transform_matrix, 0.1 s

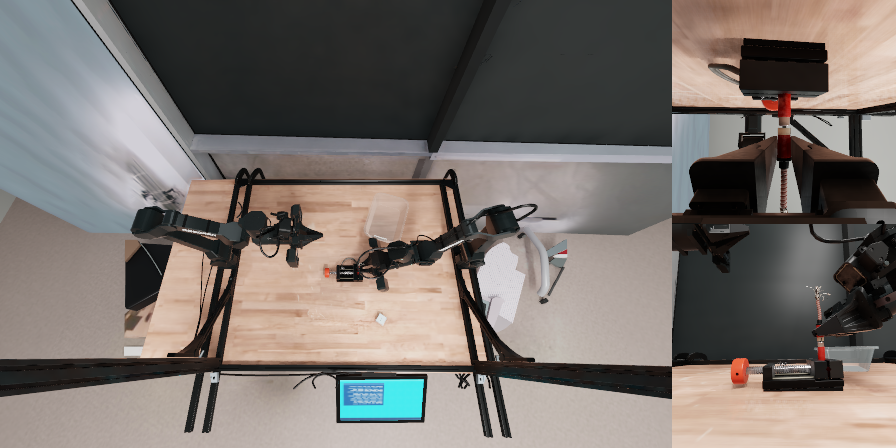R 411 52 77, 90 11 -43, -13 99 0, 10. Camera 484 338 1043, 1 -43 -90, -100 -1 -1
matrix: -0.427 -0.127 0.896 0.411 -0.059 0.992 0.112 0.052 -0.903 -0.005 -0.431 0.077; gripper: 0.010

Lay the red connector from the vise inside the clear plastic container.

matrix: -0.418 -0.122 0.900 0.411 -0.057 0.992 0.108 0.052 -0.907 -0.006 -0.422 0.098; gripper: 0.000
